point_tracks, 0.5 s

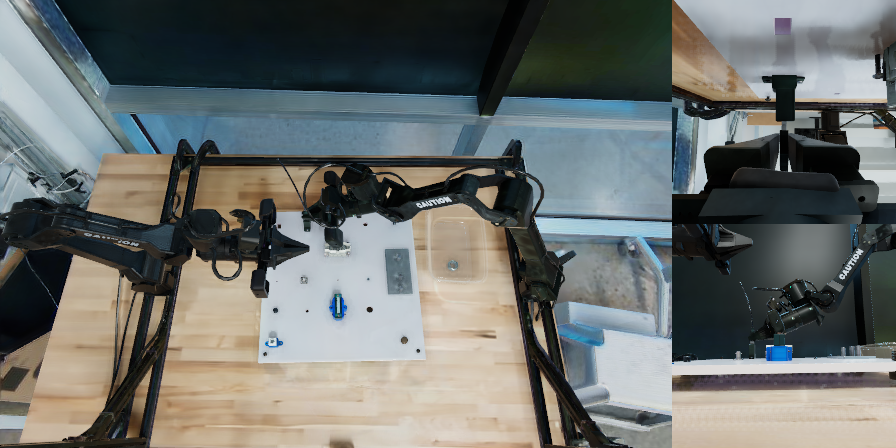R -73 -22 1054, -92 18 35, 2 91 -42, 8. Camera 1033, -1 -43 -90
0: (351.7, 205.8, 1.012)
1: (306.7, 210.2, 1.060)
2: (306.6, 220.2, 1.048)

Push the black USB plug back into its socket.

0: (352.0, 207.4, 1.018)
1: (307.6, 213.7, 1.067)
2: (307.5, 220.9, 1.058)
